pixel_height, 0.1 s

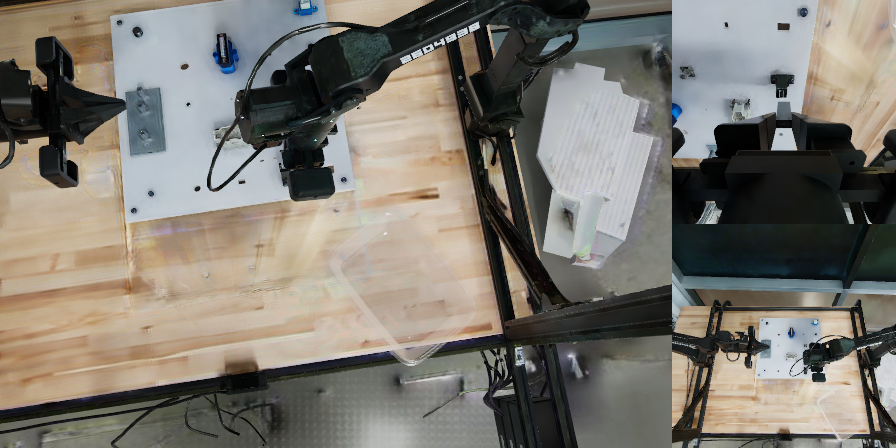R -68 844 295, -31 95 -5, 18 0 -98, 16. Camera 983, 0 98 22, 100 0 0

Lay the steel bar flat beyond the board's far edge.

R248161138495499525484
